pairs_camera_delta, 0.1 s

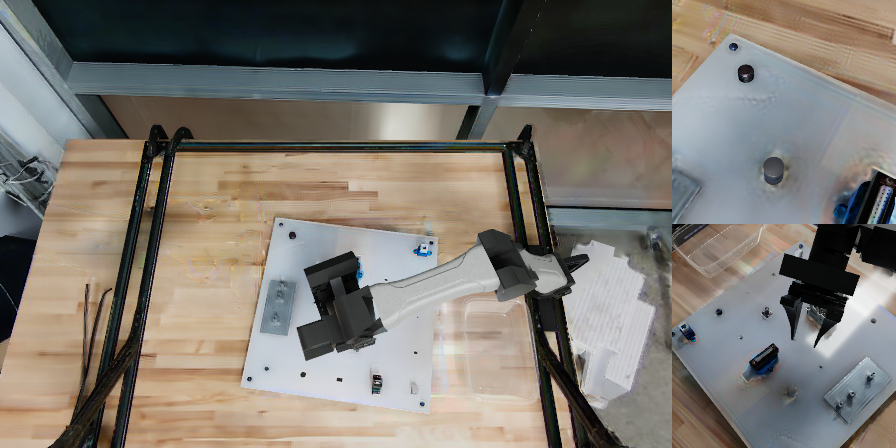R -3 144 968, -26 -40 88, 93 -35 12, 37. Camera 1040, 0 -41 -91

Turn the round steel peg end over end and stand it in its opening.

position x=-5 y=-7 z=-13 rotation rx=+0.4 ry=-2.1 rz=+0.7 grip=+1
